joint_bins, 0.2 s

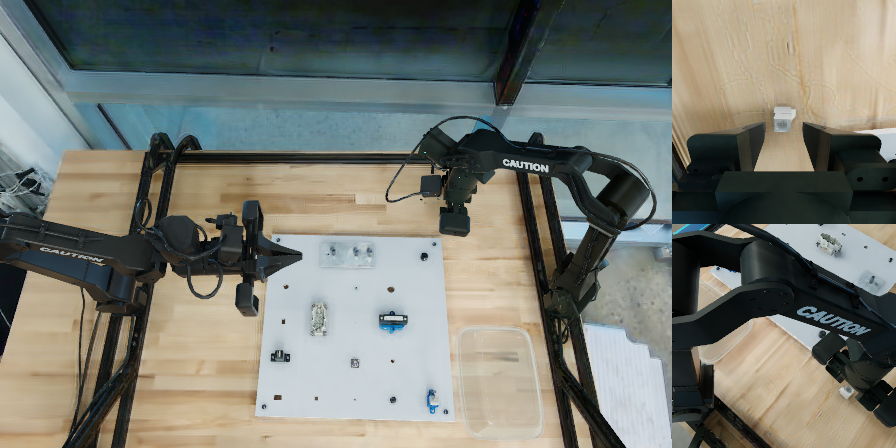R joints -44 102 64 -51 0 -37, 220 -214 39, 1 -1 -100, 13 99 -1, 37. Camera 475 296 1021, 0 -43 -90, -100 -1 0

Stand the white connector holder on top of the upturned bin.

129 128 128 128 129 128 0
